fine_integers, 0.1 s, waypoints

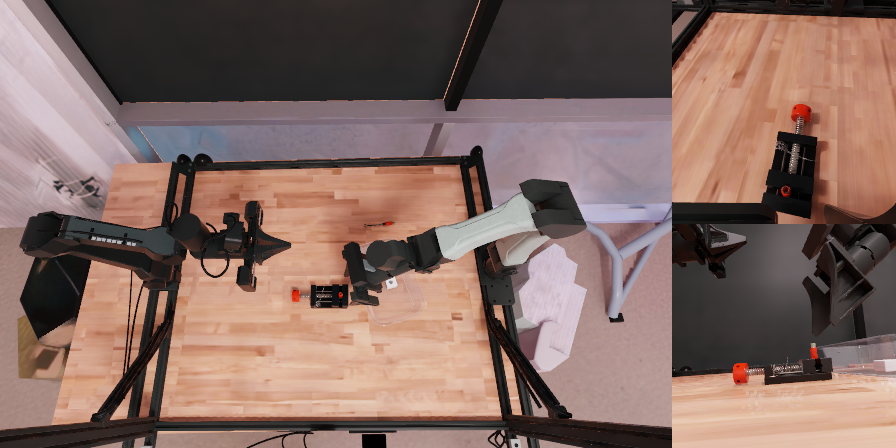R 399 69 86, 76 17 -63, 16 -98 -6, 74. Camera 447 323 1062, -1 -41 -91, -100 1 1
39924,6908,8644,-27175,-1817,-12939,7351

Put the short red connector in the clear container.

39539,6484,9836,-27440,-2187,-13633,7374
